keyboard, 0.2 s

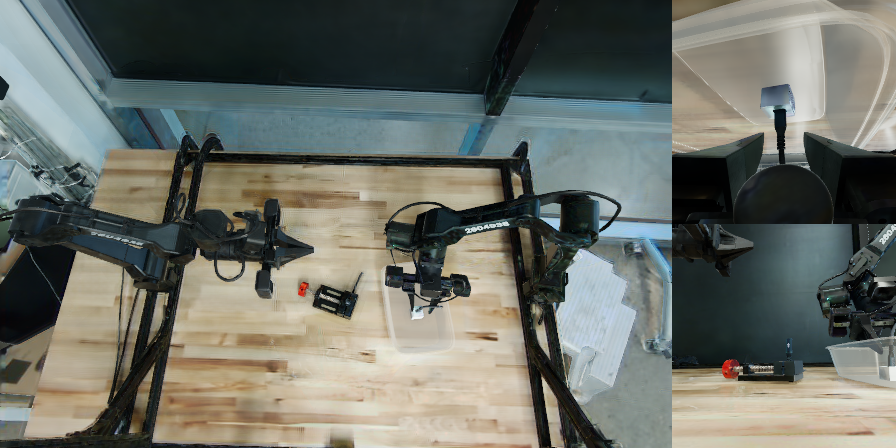R 192 1003 238, -9 74 -67, 99 -1 -14, 36. Camera 1057, -1 91 41, 100 1 0

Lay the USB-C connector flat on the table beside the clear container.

> x6
